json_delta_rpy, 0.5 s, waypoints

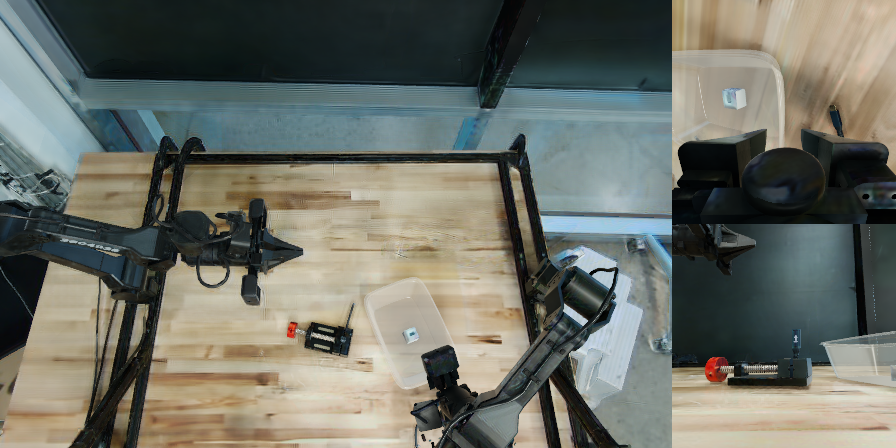R 268 215 87, 14 -40 -91, -31 85 -42, 33. Camera 468 304 1028, 0 -43 -90, -100 0 0

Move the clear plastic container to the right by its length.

{"arm": {"position": {"x": 4.2, "y": -14.2, "z": -29.7}, "rotation": {"roll": -0.2, "pitch": 0.4, "yaw": 0.2}, "grip": 0.42}}
